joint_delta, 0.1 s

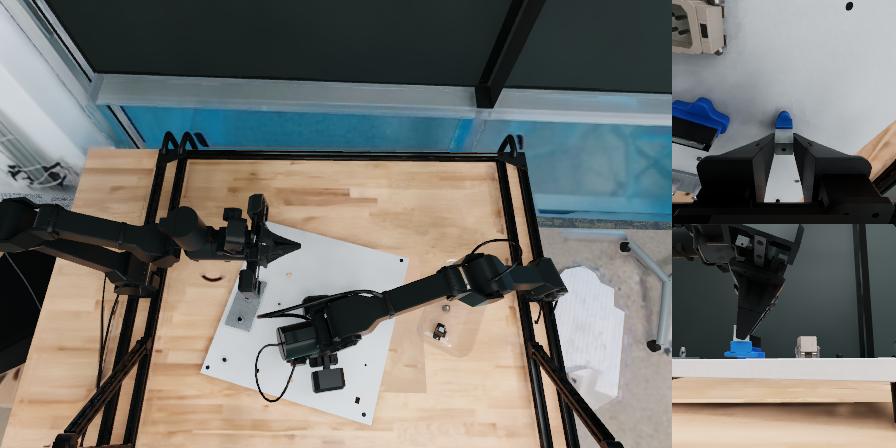R joints 18 139 125 -62 2 7, 506 156 63, 25 4 -97, -18 98 -1, 16. Camera 459 307 1029, 1 -42 -91, -100 -2 0

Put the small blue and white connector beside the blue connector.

R501498491508502504484
